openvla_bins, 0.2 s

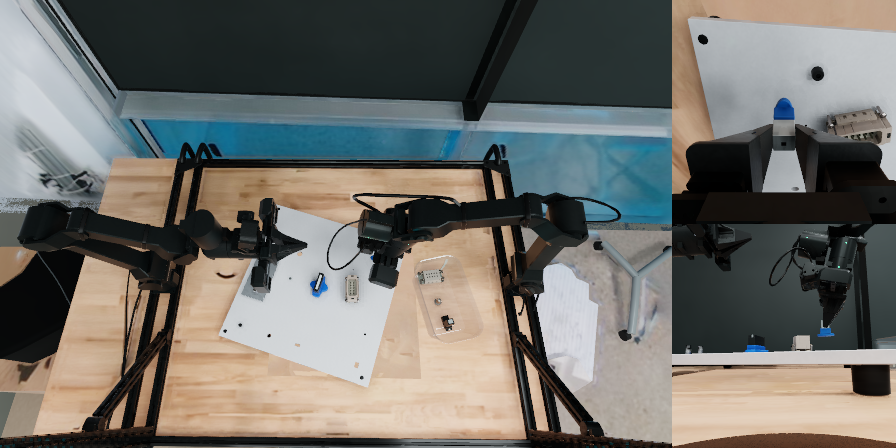R 109 78 982, -25 35 90, -25 88 -41, 16. Camera 1027, 0 -42 -91

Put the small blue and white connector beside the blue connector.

103 156 114 128 128 127 0
